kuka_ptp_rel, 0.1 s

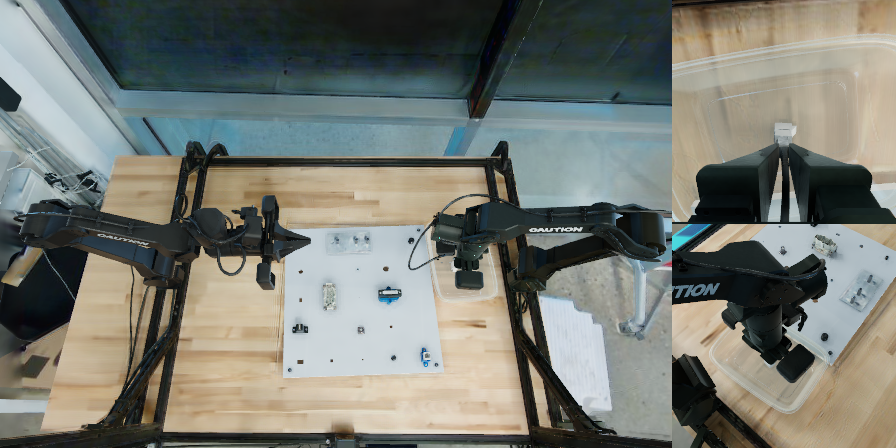R joints -14 70 38 -58 0 -10, 162 -41 57, -1 0 -100, 7 100 0, 8. Camera 475 294 1025, 1 -41 -91, -100 -1 0

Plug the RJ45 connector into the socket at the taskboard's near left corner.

PTP_REL {A1 0.00, A2 -0.41, A3 1.05, A4 -1.47, A5 0.00, A6 0.00}
GRIP(0.0)
